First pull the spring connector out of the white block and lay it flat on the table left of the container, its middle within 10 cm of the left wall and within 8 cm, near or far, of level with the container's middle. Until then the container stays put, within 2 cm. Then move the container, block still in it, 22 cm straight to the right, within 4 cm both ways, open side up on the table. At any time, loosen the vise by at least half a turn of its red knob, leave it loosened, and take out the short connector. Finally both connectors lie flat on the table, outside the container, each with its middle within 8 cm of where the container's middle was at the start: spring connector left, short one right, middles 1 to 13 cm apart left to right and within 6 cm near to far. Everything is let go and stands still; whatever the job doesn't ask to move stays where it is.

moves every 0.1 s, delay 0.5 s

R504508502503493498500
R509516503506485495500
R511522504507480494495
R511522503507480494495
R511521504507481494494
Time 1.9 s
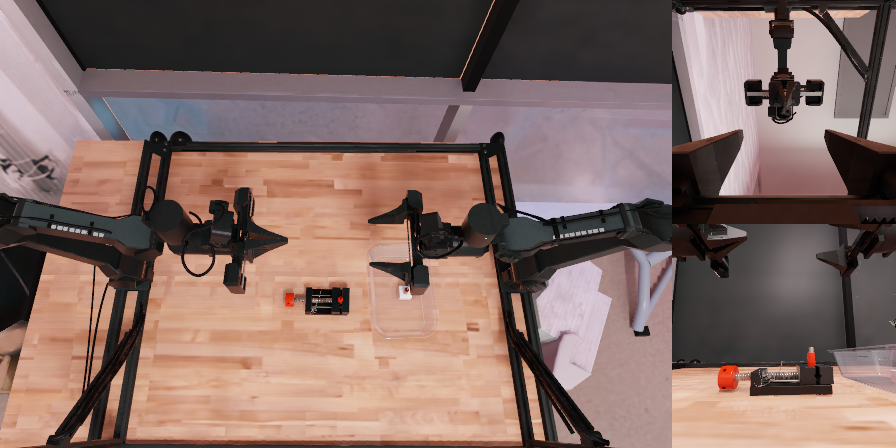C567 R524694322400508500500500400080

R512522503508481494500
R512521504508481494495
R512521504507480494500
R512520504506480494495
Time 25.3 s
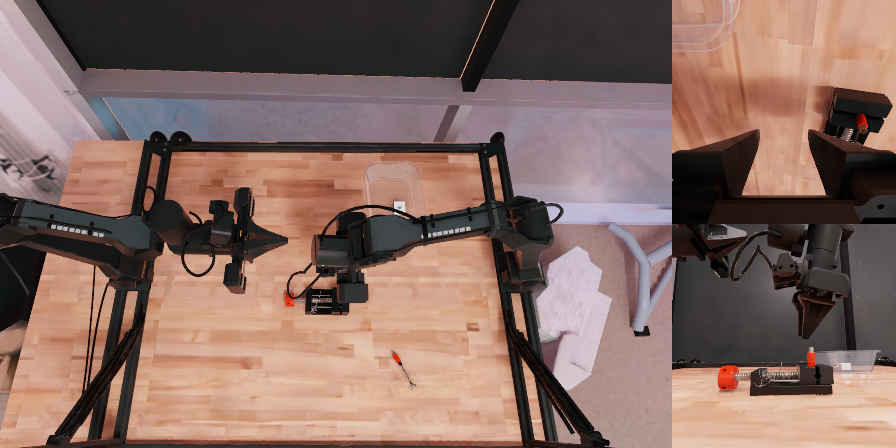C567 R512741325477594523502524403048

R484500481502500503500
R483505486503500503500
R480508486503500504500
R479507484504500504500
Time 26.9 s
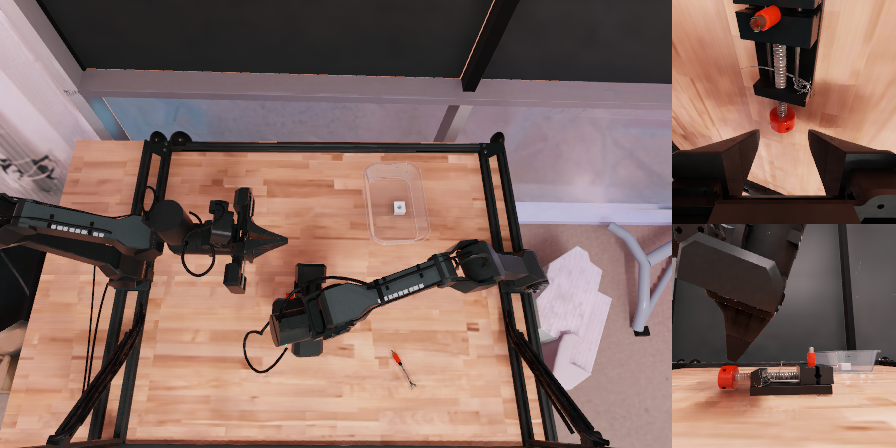C567 R490749306465587535497536407048

hold
hold
hold
hold
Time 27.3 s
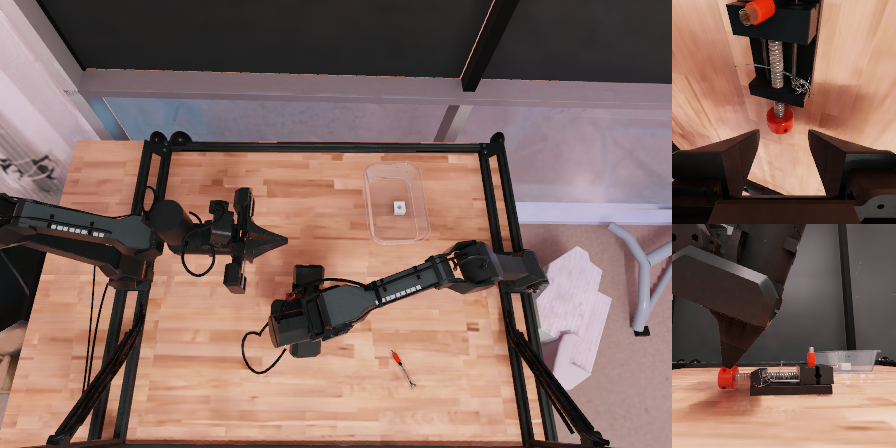C567 R489751306464586535497537407048

R497505504506501501495
R494510507511501501495
R495511507511501501500
R496509505508501500494
R496506504506501500495
R497506504506501500500
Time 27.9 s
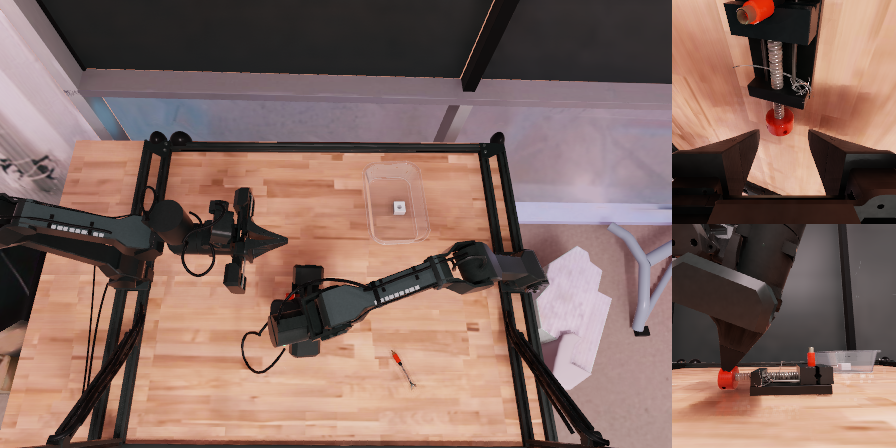C567 R488751307464585538496539408047

R497505503505500501500
R498505503505500501500
R499504502
R500501501501500500473
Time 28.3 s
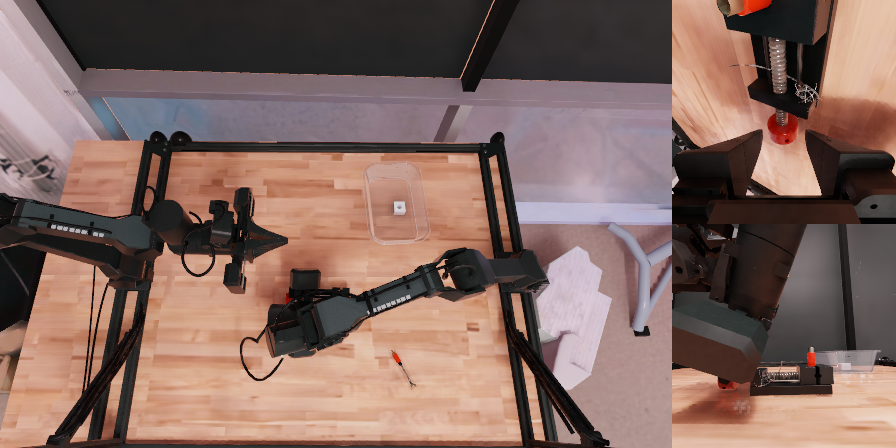C567 R487755309464580549496551414039

R500500500500500500473
R500500500499500499481
R500500500500500500481
R500500500500500500481
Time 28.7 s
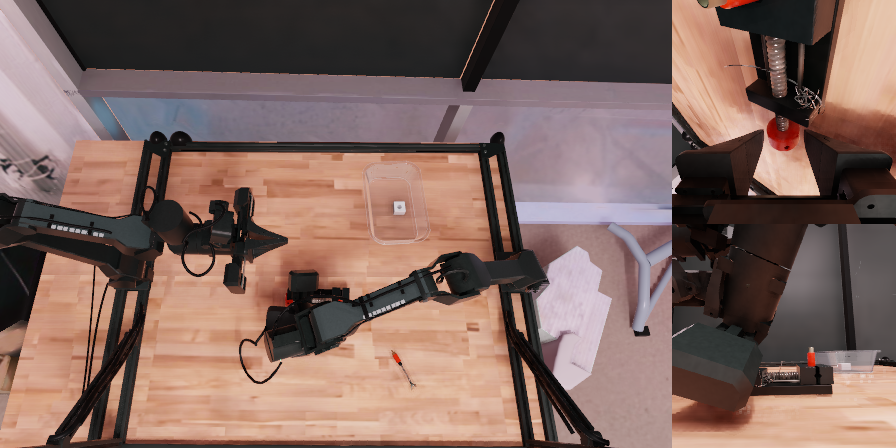C567 R486757310463576554495556418039

R501501500491500500490
R500500500483500500490
R500501499478499500490
R500501499479499500490
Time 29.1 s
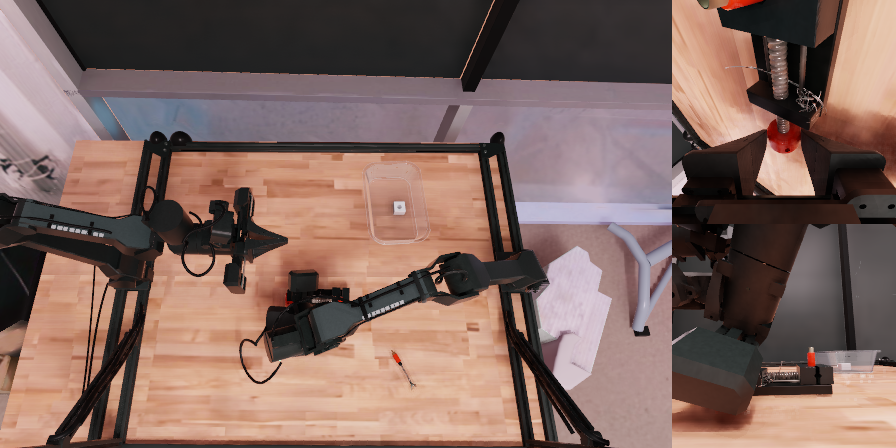C567 R486757311464576554496556417033

R501502499479499500490
R500502499479500500490
R500502499478500500490
R501501499478499500490
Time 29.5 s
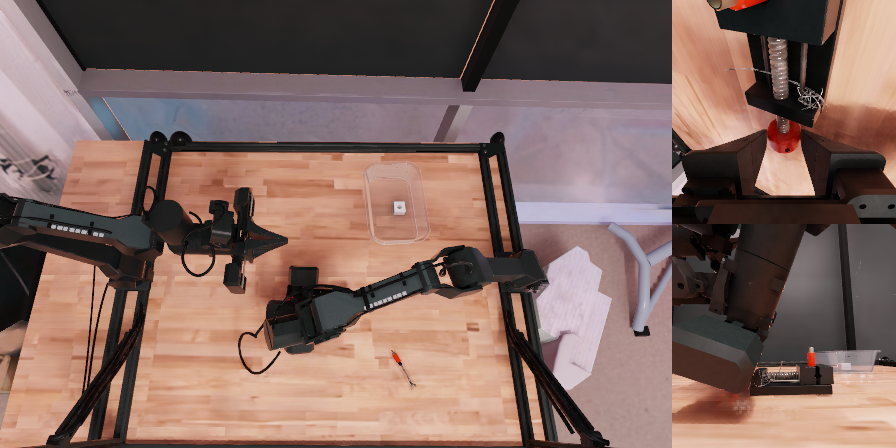C567 R486757310463585539495540408033

R500502498478499500490
R500502498479499500490
R501502498479500499490
R501501499479500500490
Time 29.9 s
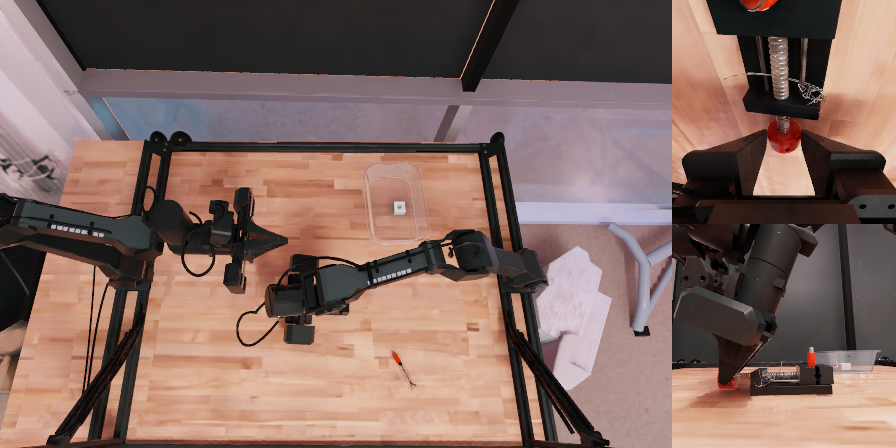C567 R486757310463592513495512401033

R501502499479499500490
R501502499478499499490
R501502499478499499490
R500501498479500500490
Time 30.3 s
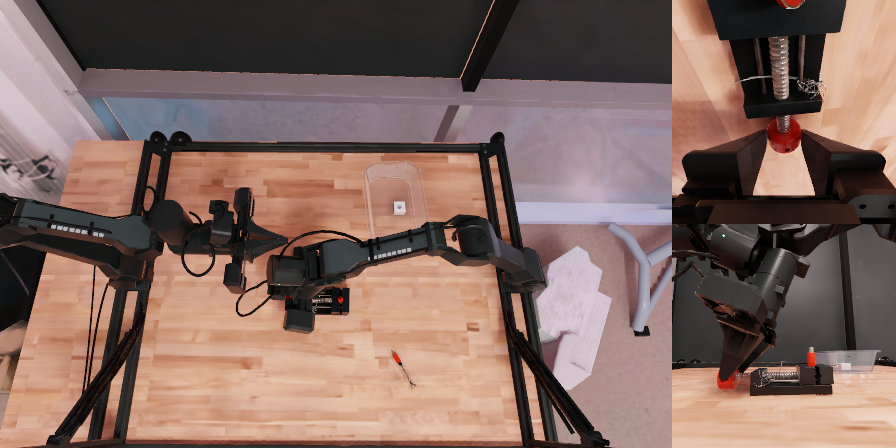C567 R486757310463592485495482402033

R501502499487500500490
R501501499496500500490
R501502499
R500502498
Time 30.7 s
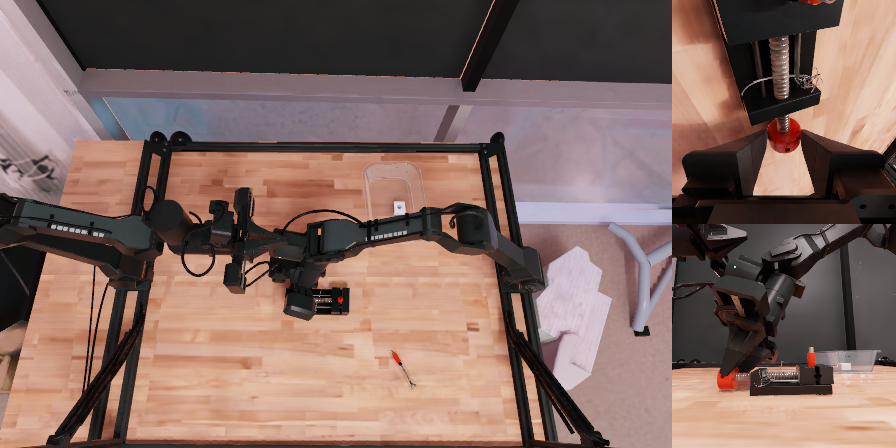C567 R486757310462583458495453412033

R501502500
hold
R501503499
hold
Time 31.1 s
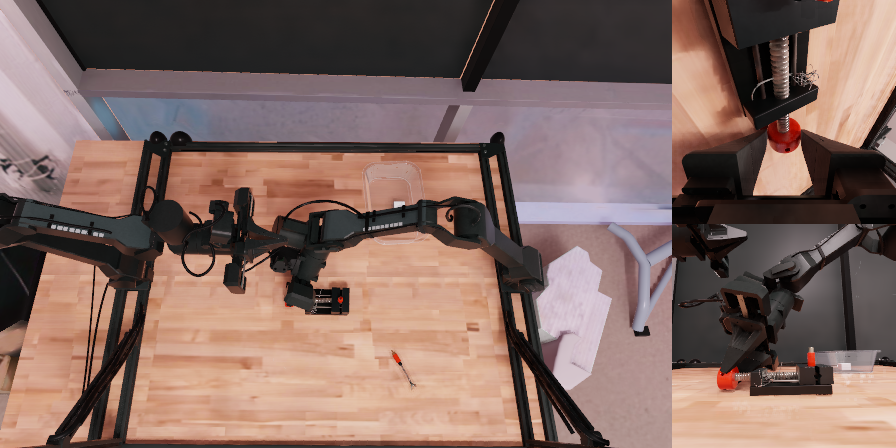C567 R486757310461577450495444417033

hold
R500502500508500499514
R501502500517500499507
R500502500522501499500
R500500501521501500500
R500499501521500501500
R500498502521500500500
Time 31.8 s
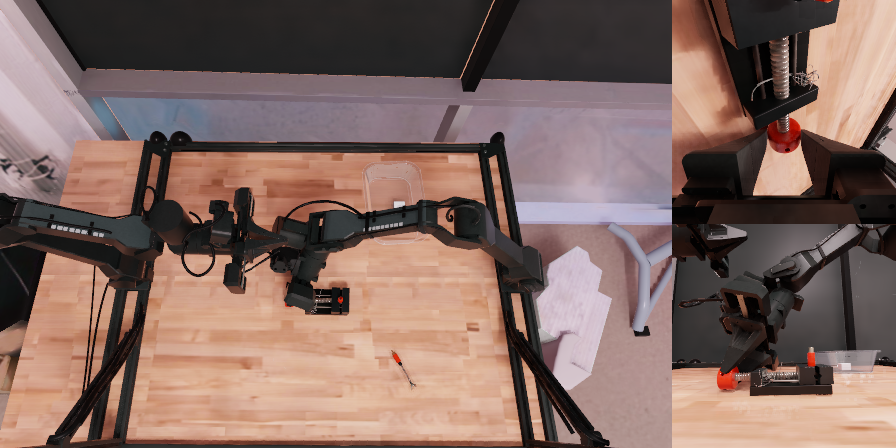C567 R486758310462579452495446416033

R499498503521501500500
R500499501521501500500
R500500502522501500500
R500500502522501500500
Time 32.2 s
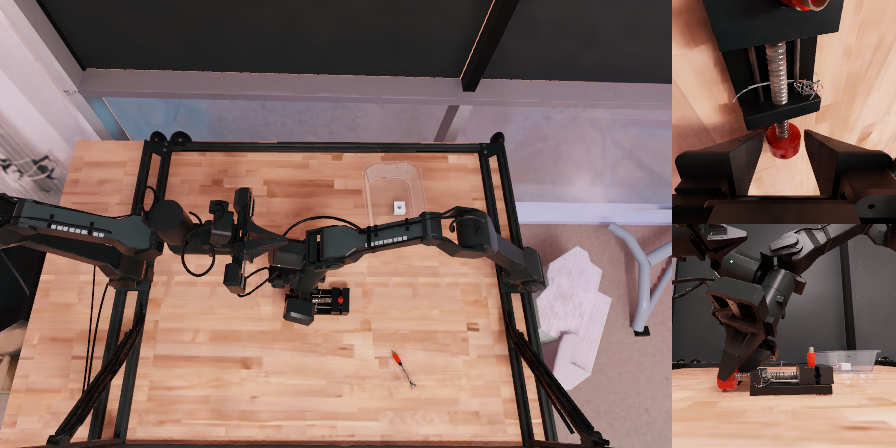C567 R486759310463590478494474404040

R500499501521500500500
R501499502521501500500
R500498502521501500500
R500498501521501500500
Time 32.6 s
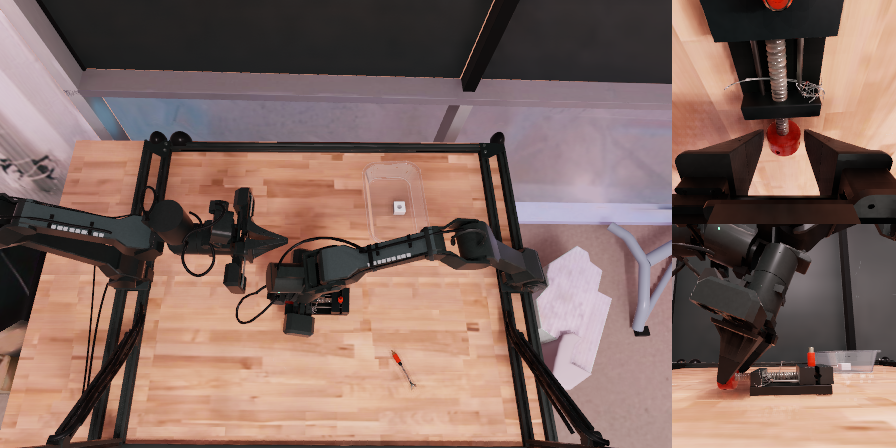C567 R486758310463593505494504400040

R500499501521501500500
R500499501521500500500
R500499501513500500473
R500499500504500500473
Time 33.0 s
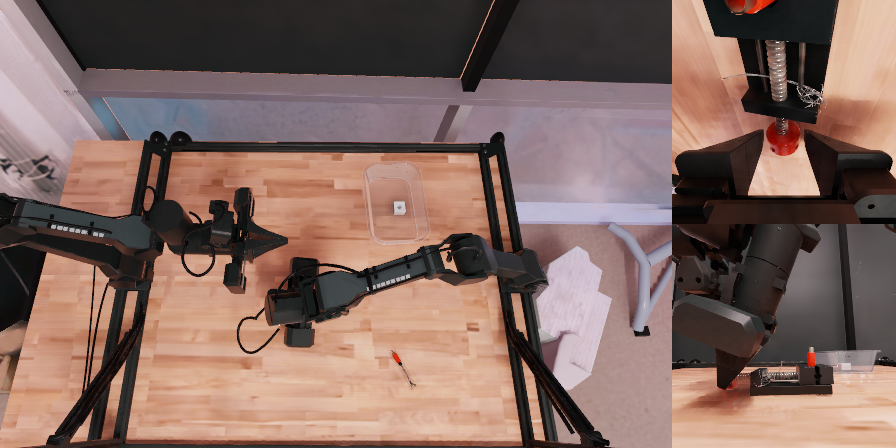C567 R486757310463587532495533406040

R499500500500500500481
R499500500500500500481
R500500500500500500481
R500500500491500500490
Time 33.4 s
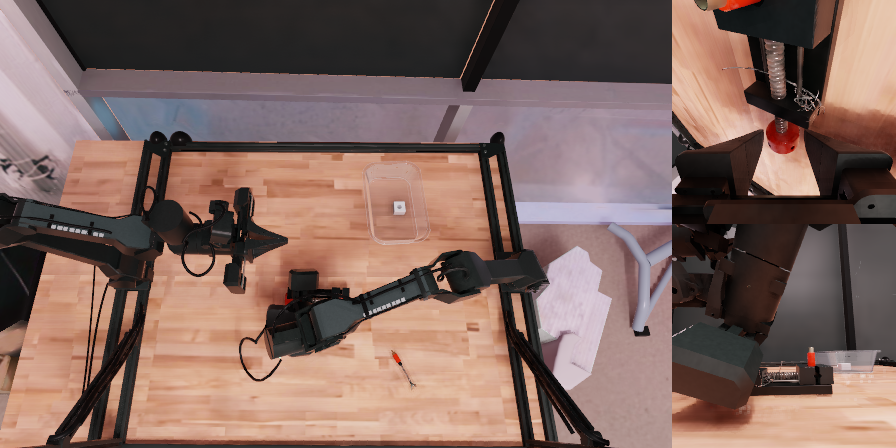C567 R486757310463575554495557418032

R500501500482500500490
R500501500478500500490
R500502499478499500490
R500502499479499500490
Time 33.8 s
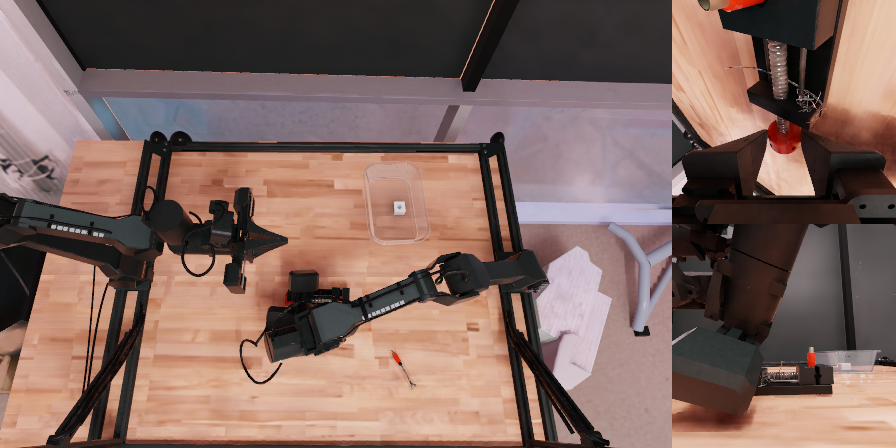C567 R486757310464576554496557418033

R500502499479499500490
R500502499479499500490
R500502500478500500490
R501502498478499499490
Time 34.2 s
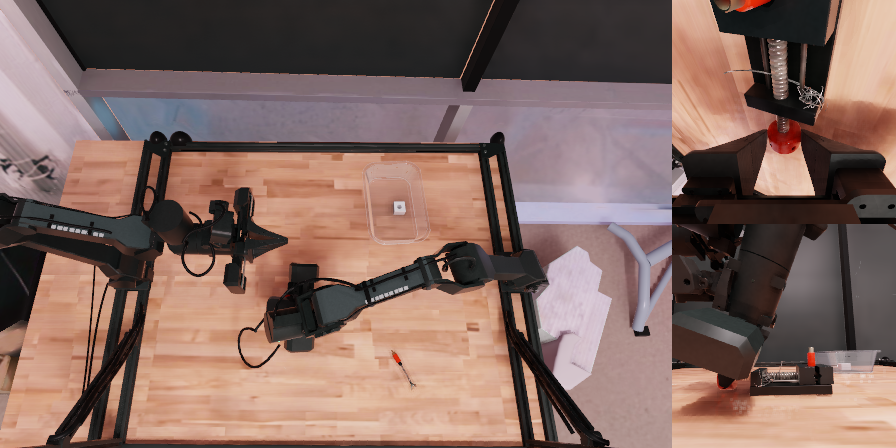C567 R486757310463587533495533406033

R500501499478499500490
R500502499479500500490
R501502499479500500490
R501501499479499500490
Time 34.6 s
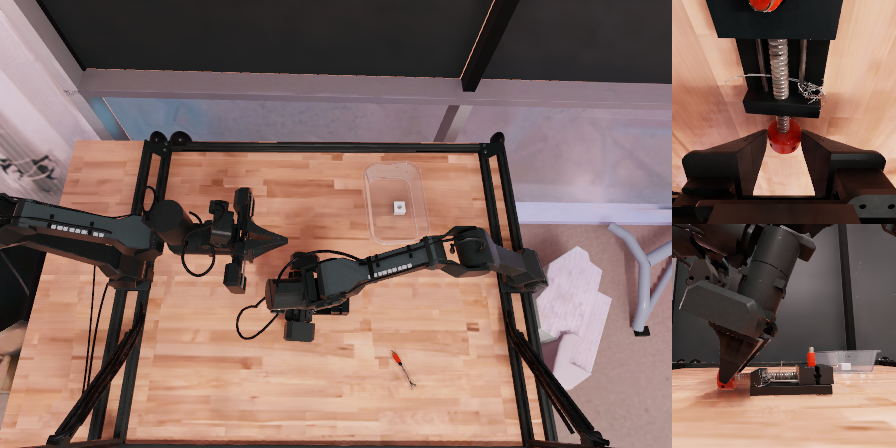C567 R486757310463593506495505400033

R501502499478499500490
R501502499478499499490
R500502499479499499490
R500502499496500500514
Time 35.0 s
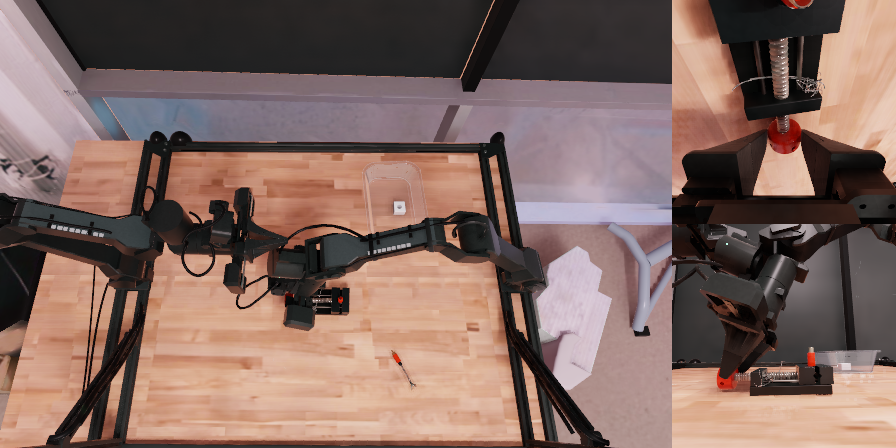C567 R486757310462590479495475403033

R500502500512501500507
R500502499521501500500
R501501501521501499500
R500499502522501500500
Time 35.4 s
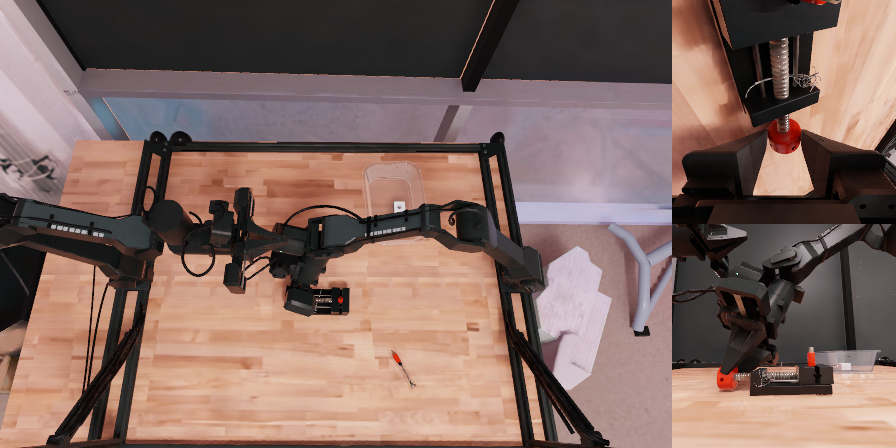C567 R486757310462580453495447415033

R500498502522500500500
R500498502521500500500
R500499501521501500500
R500500502521501500500
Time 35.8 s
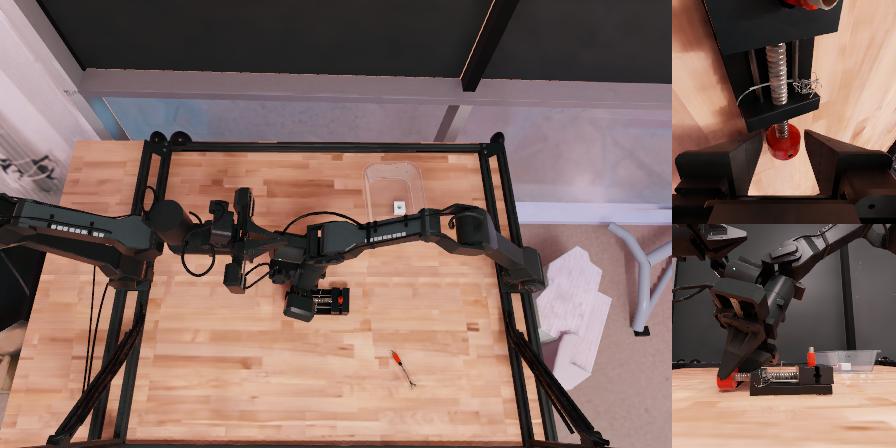C567 R486759310463588471494467406040

R500500502521501500500
R500499502521501500500
R500499502521501500500
R501499502522500500500
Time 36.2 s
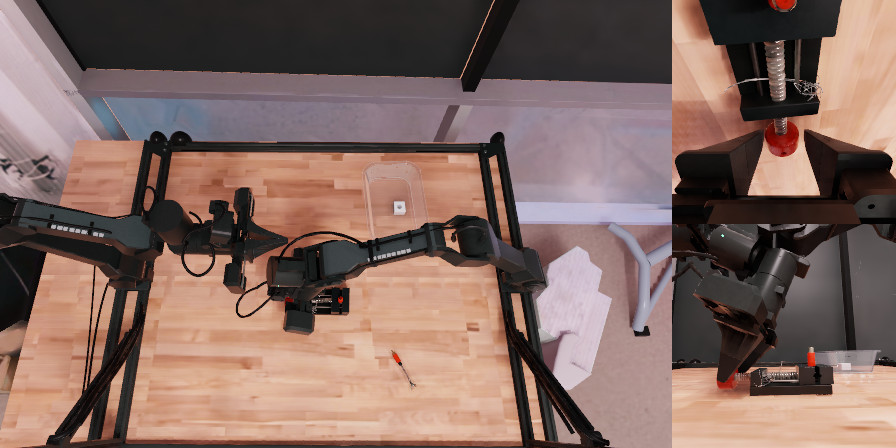C567 R486758310463593498494496400040

R500499501521500500500
R500499501521501499500
R500498501521501500500
R500498501513501500473
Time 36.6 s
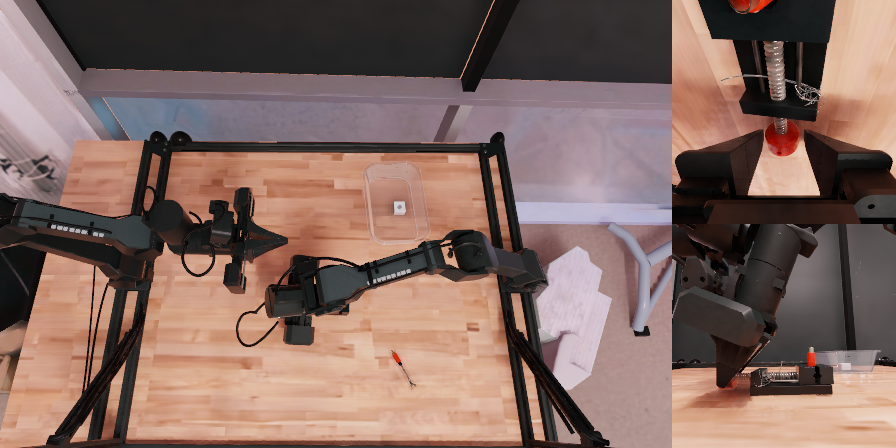C567 R486758310463589526494525403040

R500499501504500500473
R500500501500500500481
R500501500500500500481
R500500501500500500481
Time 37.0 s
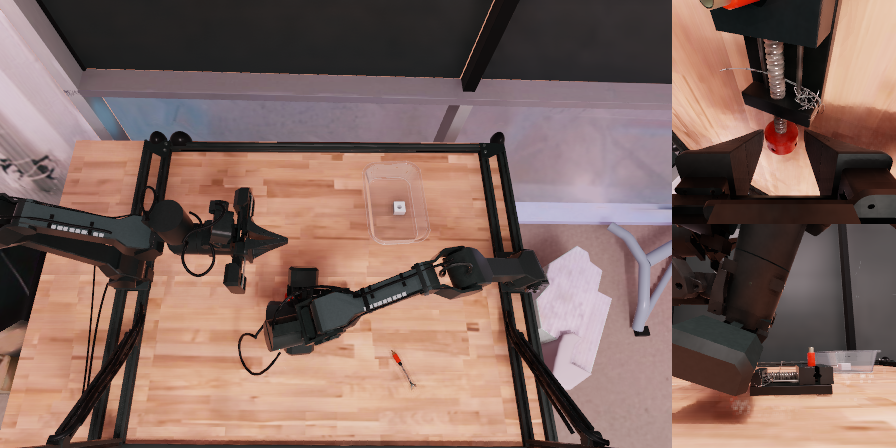C567 R486757310464578551496553415040

R500501500491500500490
R500502500482500500490
R500501500478500500490
R500501500479499500490
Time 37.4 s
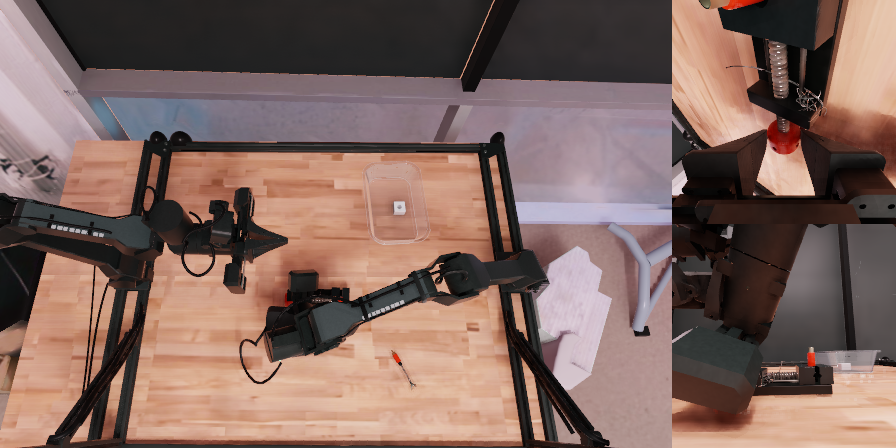C567 R486757310464576554496557418033

R500501499479499500490
R500502499478499500490
R500501499478499500490
R501502499479499500490
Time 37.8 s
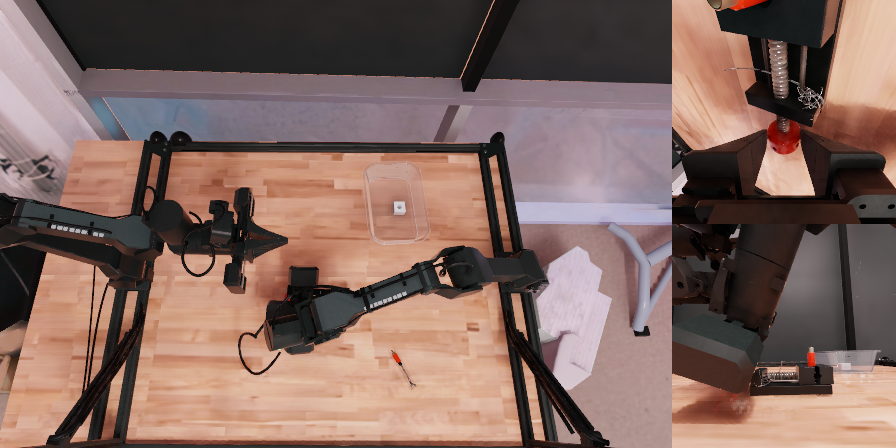C567 R486757310463585539495540409033

R500502498479499500490
R500502499478500500490
R501502499478500499490
R501502499478499500490
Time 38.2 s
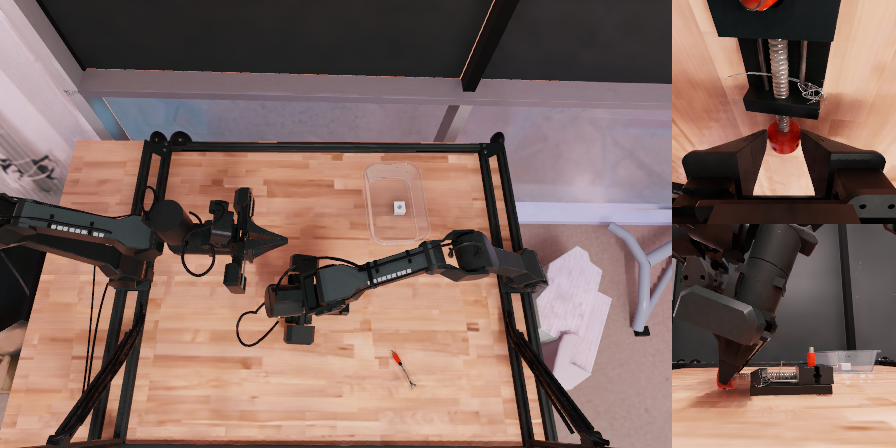C567 R486757310463592512495511401033

R500501499479499500490
R501502498479499500490
R501501499479500500490
R501501499478500499490
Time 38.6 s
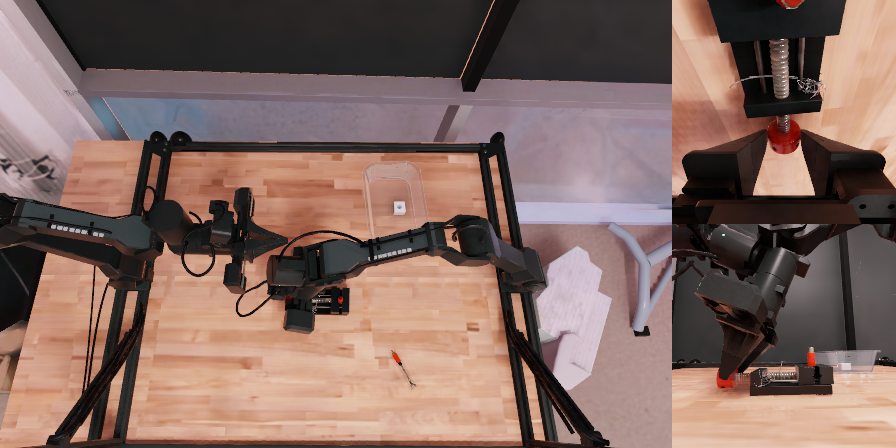C567 R486757310462591485495482402033

R501502499487499499490
R500502499495500500490
R500502498
R501502499
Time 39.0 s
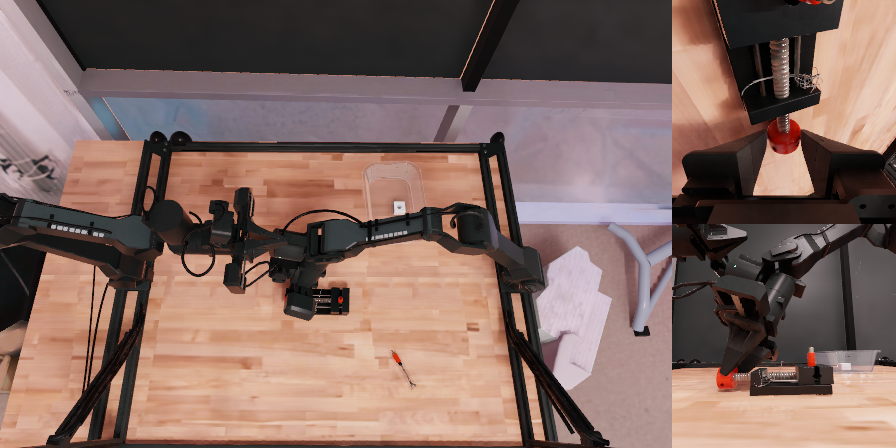C567 R486757310461583459495454411033

R501502498
R500502500
R500502498
R501502498
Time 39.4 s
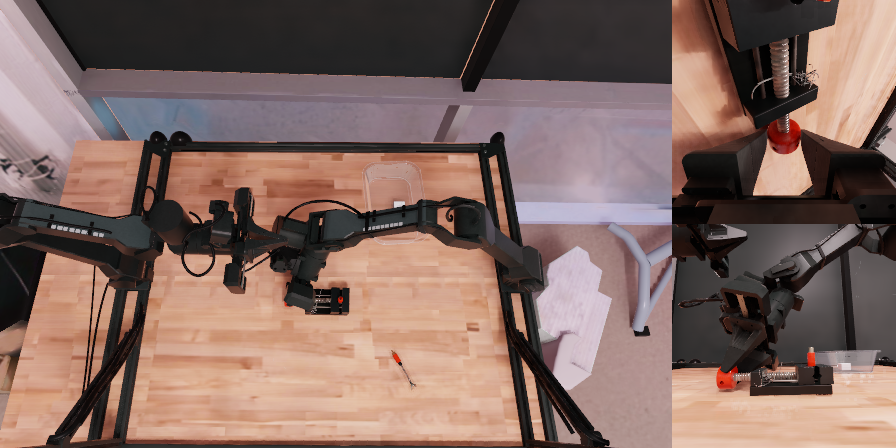C567 R486757310461577450495444418032

R501502498
R501502499
R501503499
hold
R501503499
R501503499500500499514
R501502499500500499508
R500502499500500499506
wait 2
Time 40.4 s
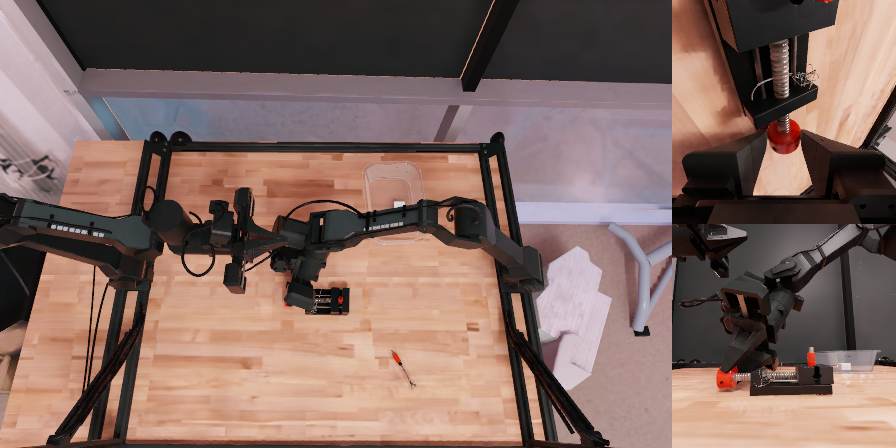C567 R486757310461577450495444418032

hold
R506492505
R511484509
R512483508505505503500
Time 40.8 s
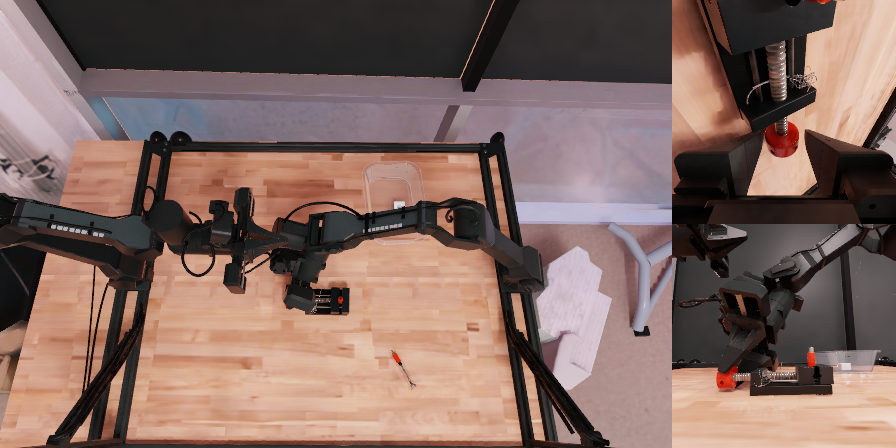C567 R486758309462577449495444418040

R510485503510509508500
R510489499512512509500
R510489500512513509500
R511488499512514509500
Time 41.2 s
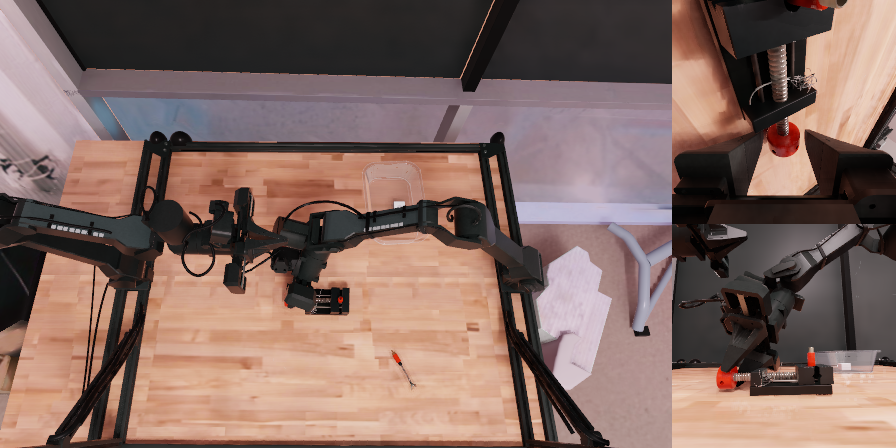C567 R488756311462578450493444418040

R512489498512514509500
R512489498512513509500
R512490499513513510500
R513491499513513510500
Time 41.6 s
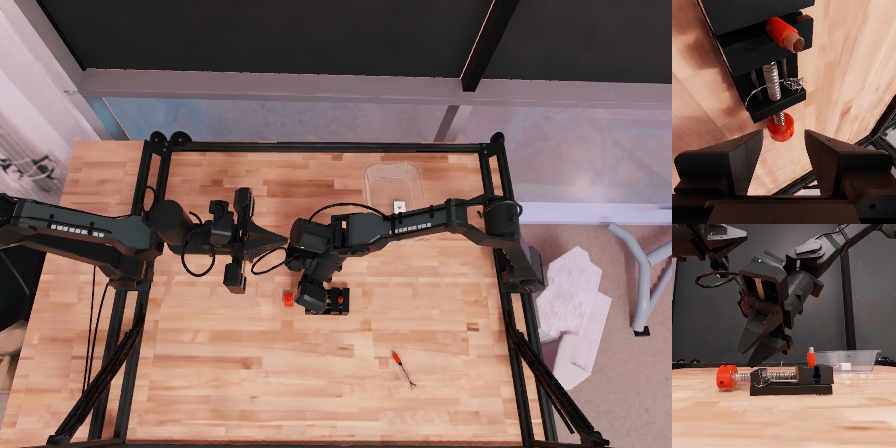C567 R492750311448579468487456411040

R513492499512513509500
R514494499512513509500
R515496500512514509500
R516498500512514509500
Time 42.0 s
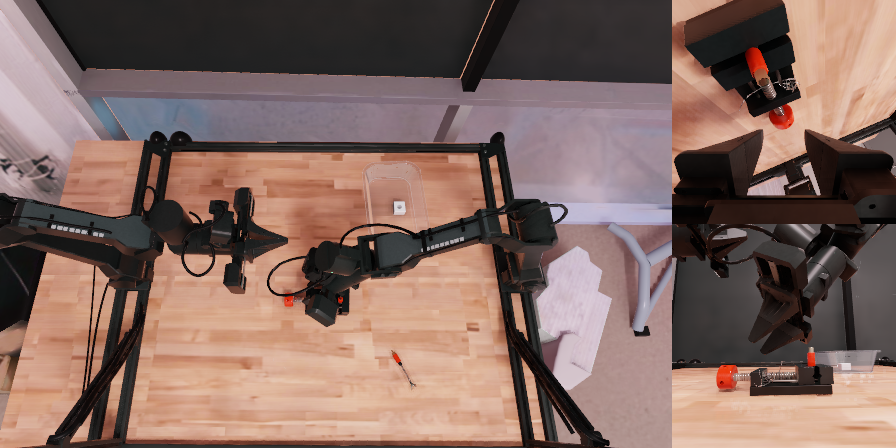C567 R497746311435575493476470408040

R516498500512513510500
R517499500512513510500
R517501501512514509500
R516504501512513508500
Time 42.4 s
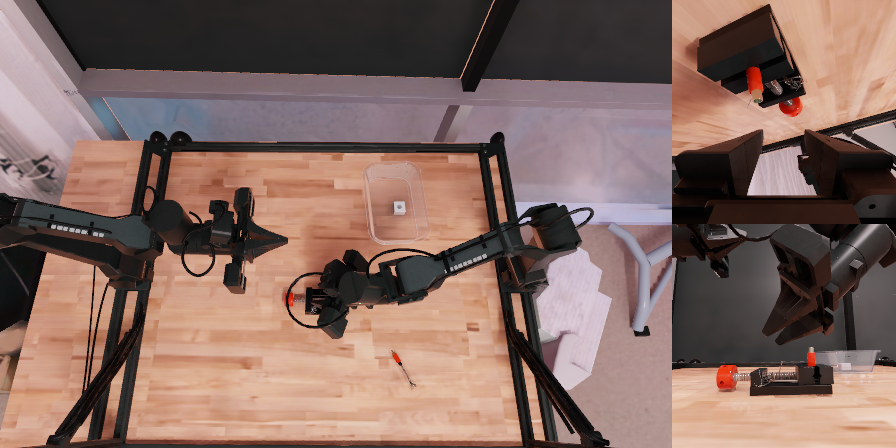C567 R502743310427565519462483409040

R515505501512513509500
R511512501508509506495
R508519500504504503495
R504519500501501501494
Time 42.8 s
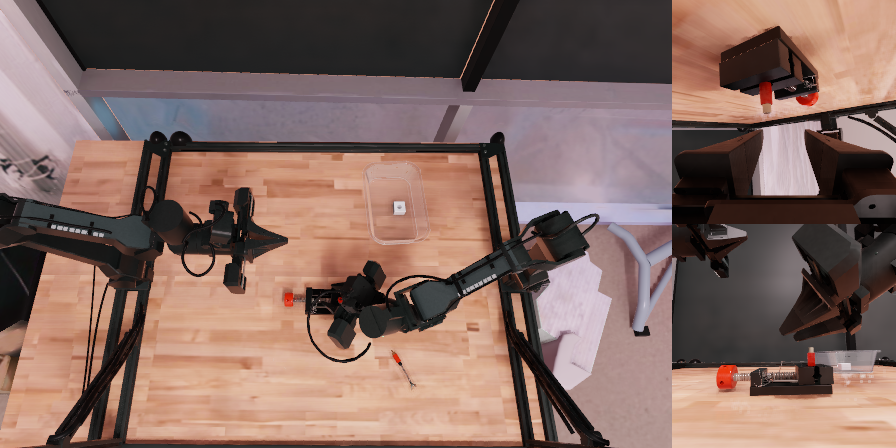C567 R508743310424550543448493415040

R502515500
R500507499500500500465
R500503500500500500467
R500500500500500500479
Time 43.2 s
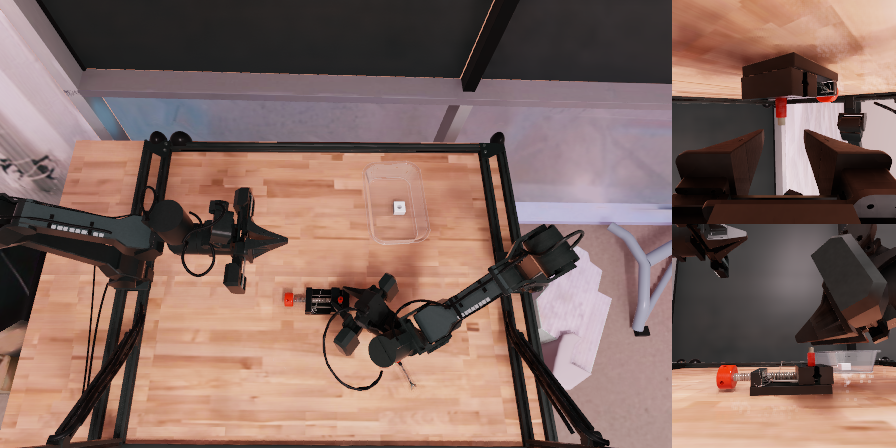C567 R513747310426537557438498421037

R500500501500500500491
R500500500500500500492
R500500500500500500492
R500491500
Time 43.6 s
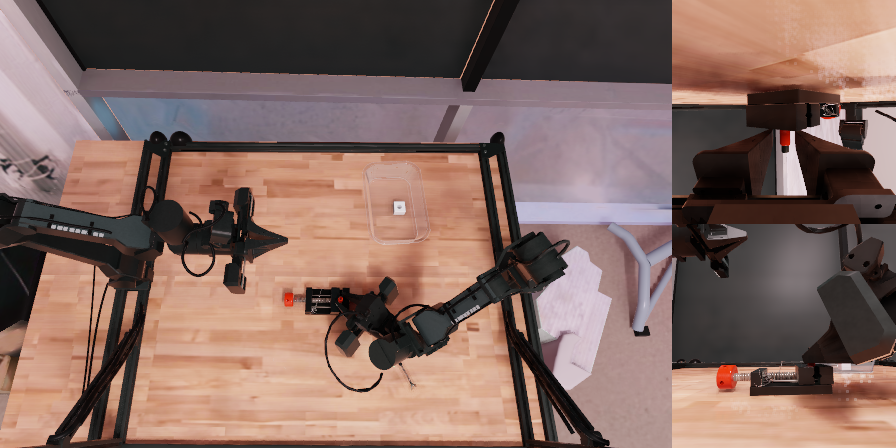C567 R514751310427537557438498422010

R500483500
R500477500
R500475500
R500483501
R500494500
hold
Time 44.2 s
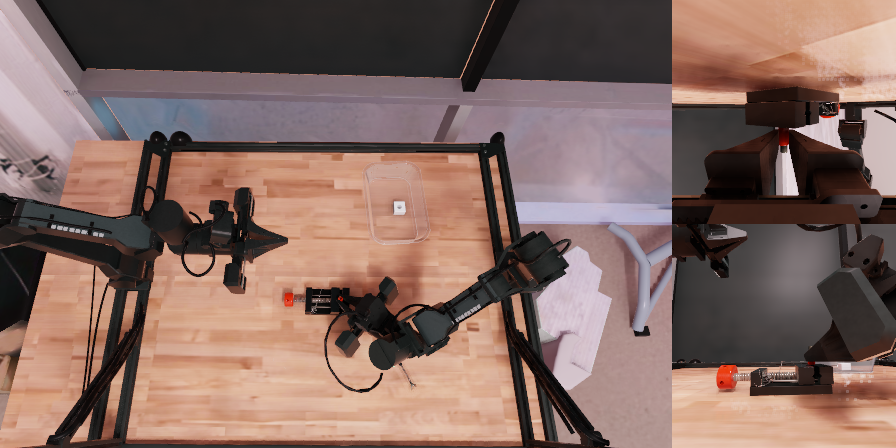C567 R513749310427537557438499421010

hold
R507500503495500494492
R513500506490499487492
R516501507488499484492
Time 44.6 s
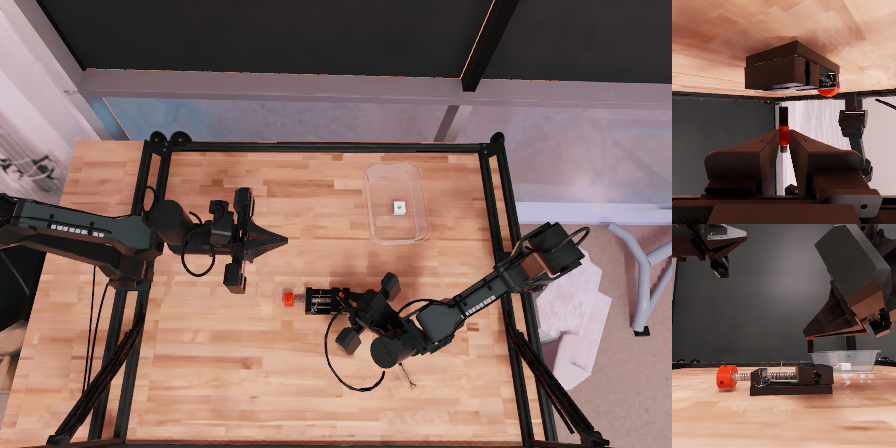C567 R513742310427536557438499422010

R516501506488500484492
R517500506488500485492
R517500506488500485492
R517501506488499484492
R517502506488499484492
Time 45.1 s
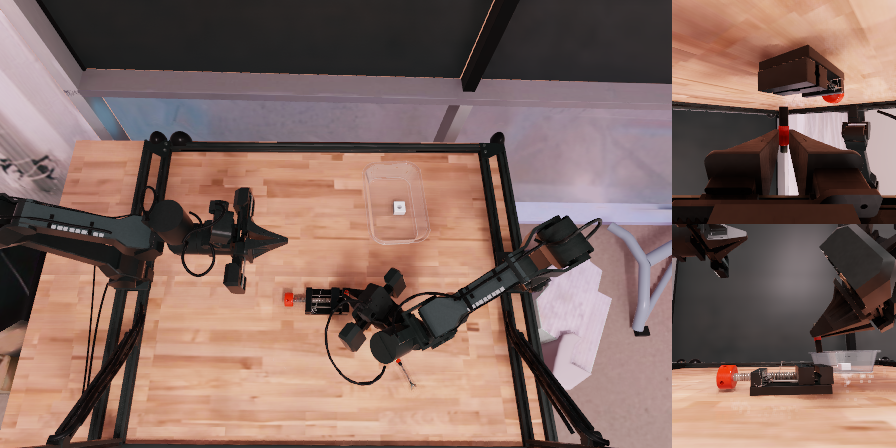C567 R518742312433552553438499422010

R516502505488500484492
R516502505488500484492
R516502505488499484492
R516504505488499484492
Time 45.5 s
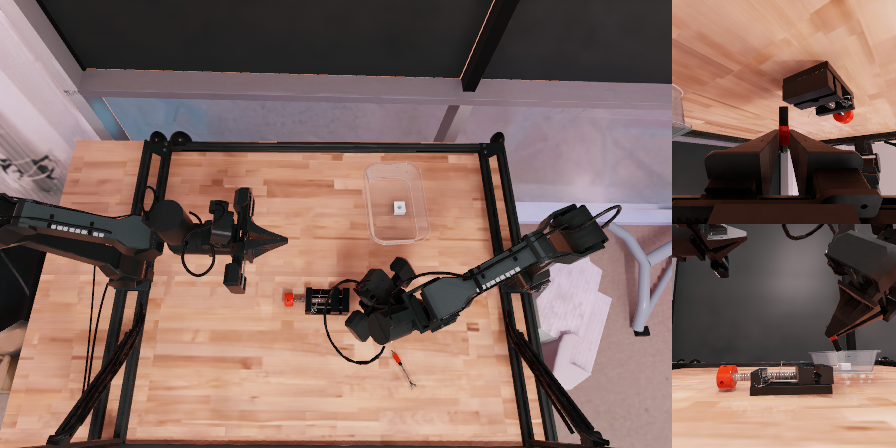C567 R524743314447573543437500422010

R515504504488500484492
R515505504488500484492
R514506503488499484492
R513508504488499484492
